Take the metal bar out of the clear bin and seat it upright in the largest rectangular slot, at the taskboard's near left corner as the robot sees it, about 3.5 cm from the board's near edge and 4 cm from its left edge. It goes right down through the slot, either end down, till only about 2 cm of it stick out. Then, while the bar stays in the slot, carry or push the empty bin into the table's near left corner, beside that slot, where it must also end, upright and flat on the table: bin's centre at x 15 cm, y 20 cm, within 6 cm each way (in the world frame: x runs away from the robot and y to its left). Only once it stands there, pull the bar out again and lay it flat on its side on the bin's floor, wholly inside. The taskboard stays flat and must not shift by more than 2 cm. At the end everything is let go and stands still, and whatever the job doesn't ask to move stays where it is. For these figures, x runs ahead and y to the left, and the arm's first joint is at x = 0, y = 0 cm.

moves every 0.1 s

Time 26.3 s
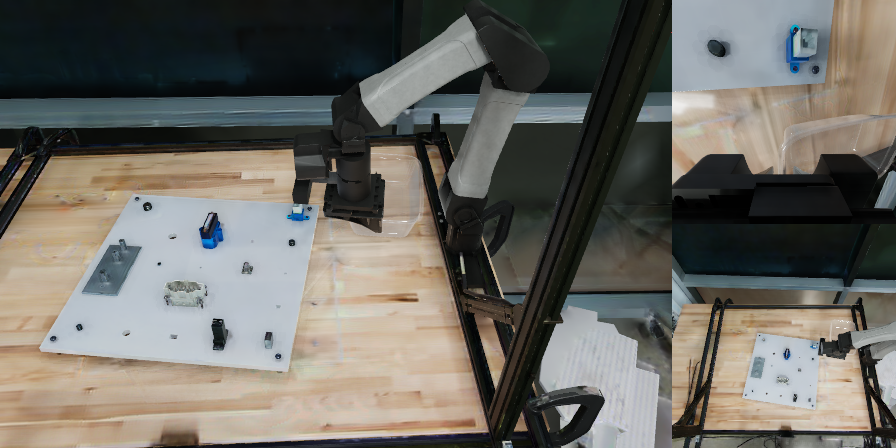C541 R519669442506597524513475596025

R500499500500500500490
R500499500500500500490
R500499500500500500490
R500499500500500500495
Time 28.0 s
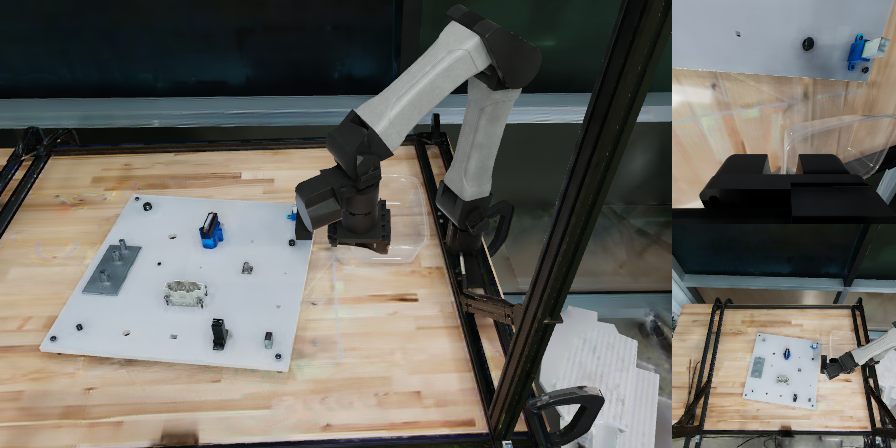C541 R520668421503596528503472596006

R500501459497503500500
R500501460497504501500
R501501457497504501500
R501501450497503501500
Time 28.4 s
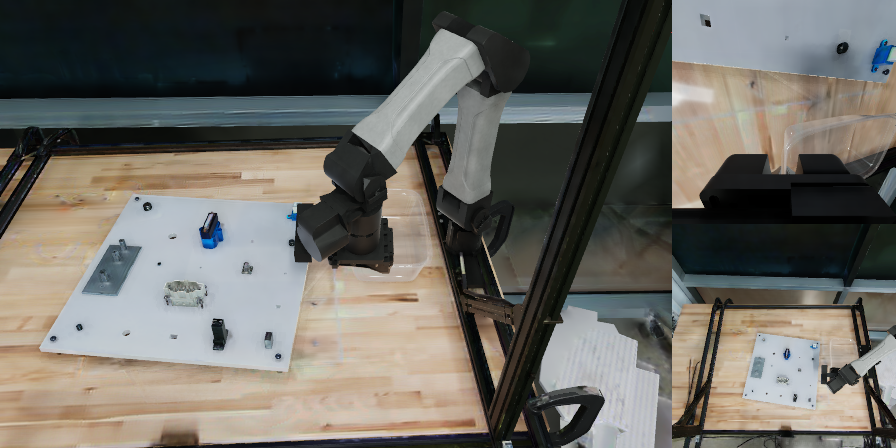C541 R520668409502596528501472596006

R501502458497503500500
R501502459497504500500
R501502457497503500500
R502502450498503500500
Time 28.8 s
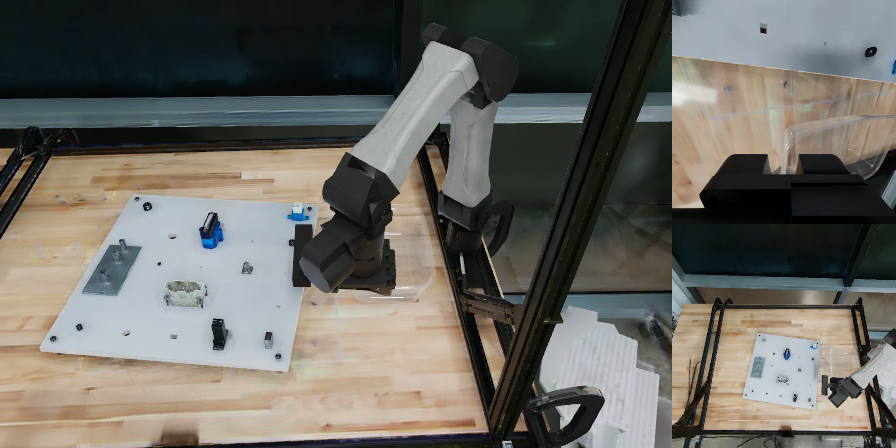C541 R519668397501596528501472596006

R503502458497502500500
R503502459497503500500
R504501459498503499500
R503502451498503499500
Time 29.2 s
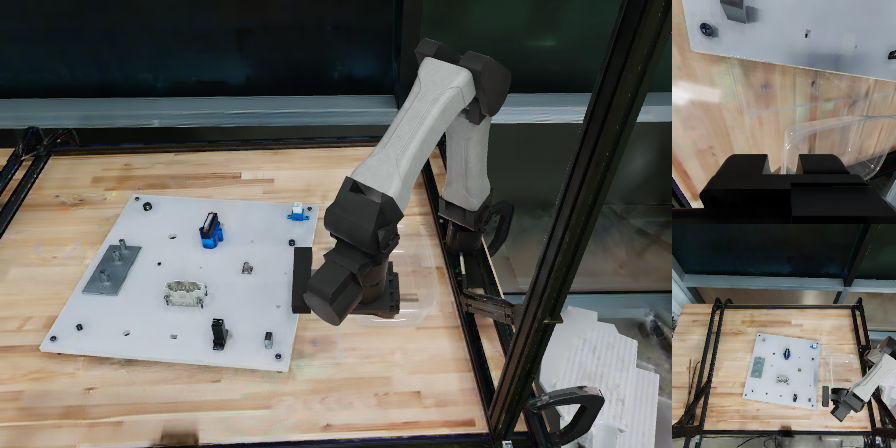C541 R519668385500596527500473596006

R504502459
R505503461498502499500
R505503464499503499500
R504504463
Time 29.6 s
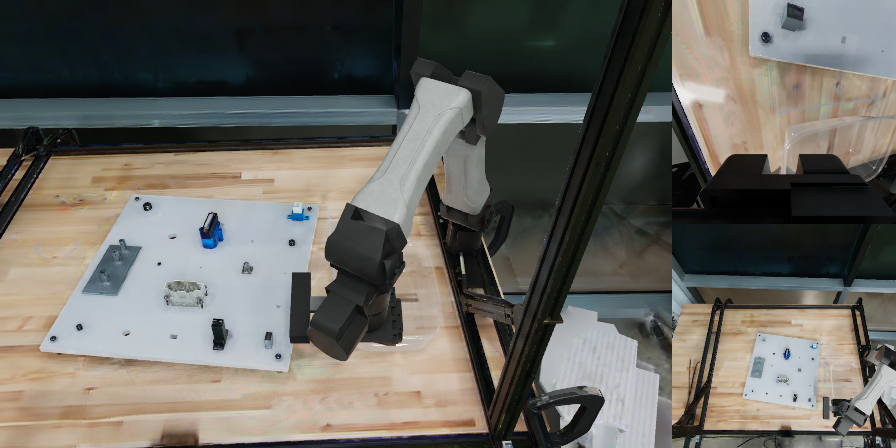C541 R519668373500597526500474597006

R506504465
R506503474
R505503479499502498500
R505503482
